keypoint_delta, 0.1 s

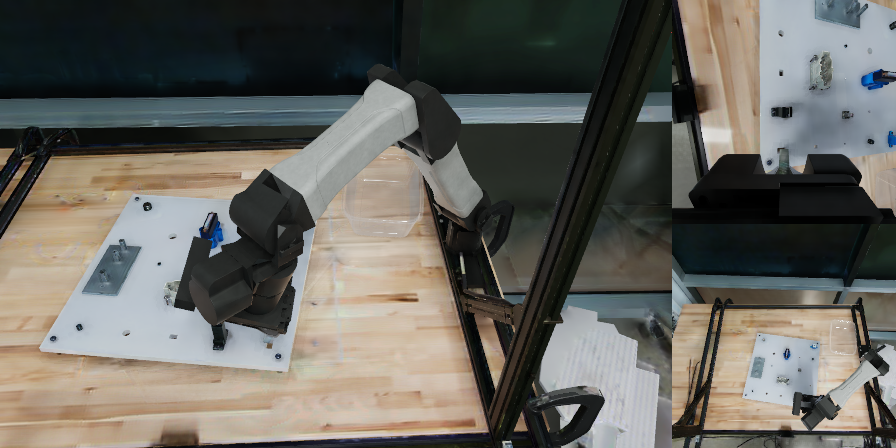R -91 646 511, -30 92 25, 10 -23 97, 13. Camera 727, 0 66 75, 100 0 0

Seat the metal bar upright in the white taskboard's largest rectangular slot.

R500511500502497513499503487
